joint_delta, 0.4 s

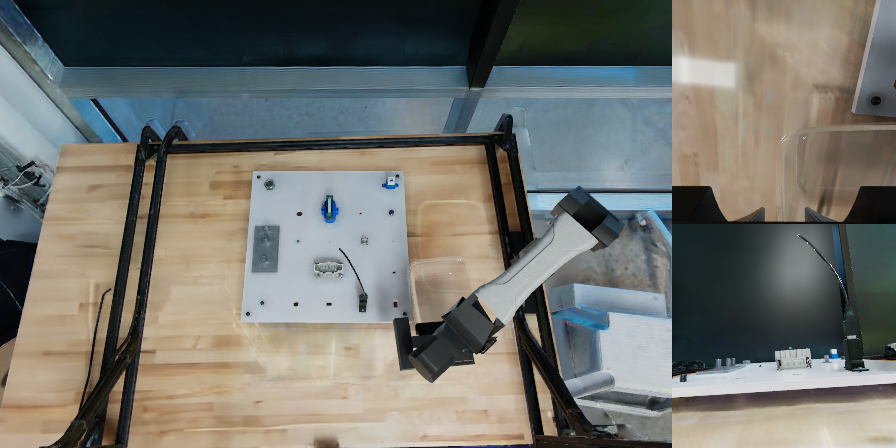R joints 39 94 71 -65 1 34, 192 181 94, 5 2 -100, 7 -100 -1, 35. Camera 430 315 1083, 0 -39 -92, -100 2 -1

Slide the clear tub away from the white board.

R506519502491490511501
